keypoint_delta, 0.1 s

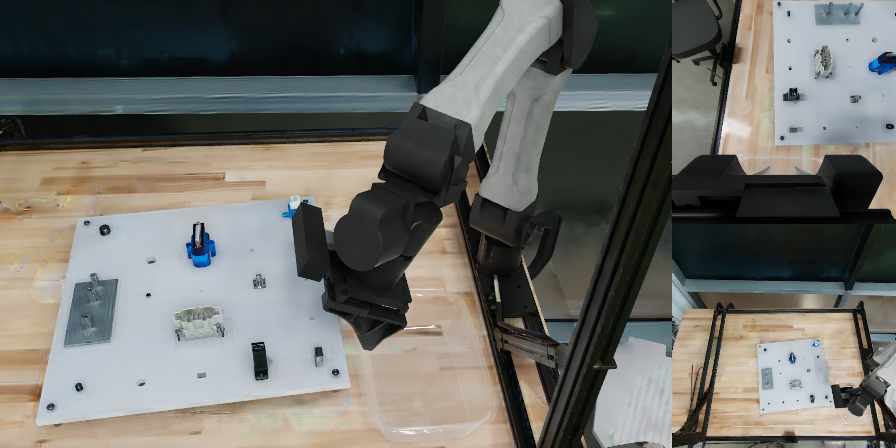R 37 653 557, -44 89 -5, -12 -1 99, 36. Camera 762, 0 66 76, 100 0 0

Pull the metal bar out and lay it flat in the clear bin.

R490517513468479489465479497
